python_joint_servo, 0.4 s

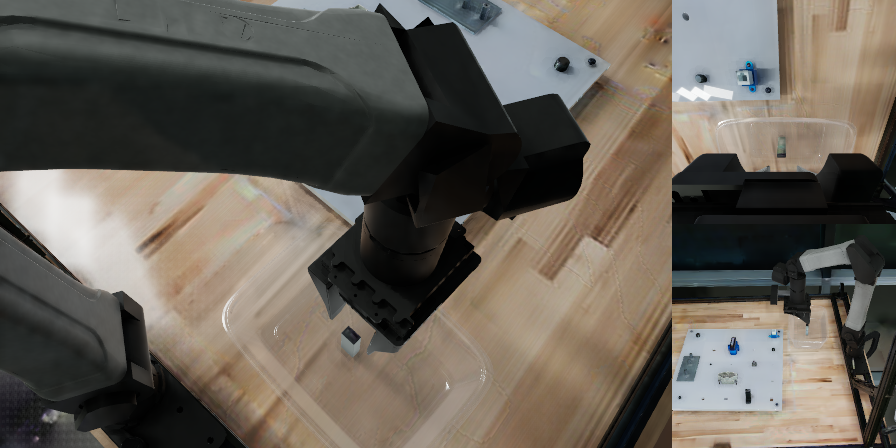R joints -33 87 60 -63 0 -29, 165 -133 89, -1 0 -100, -7 -100 0, 41. Camera 58 -207 535, 34 30 -89, 65 -76 0
arm.servo_j([-0.575, 1.515, 1.042, -1.101, 0.001, -0.507])
arm.gripper.move(0.041)

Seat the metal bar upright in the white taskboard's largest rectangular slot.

arm.servo_j([-0.572, 1.549, 0.976, -1.016, -0.001, -0.495])
arm.gripper.move(0.042)
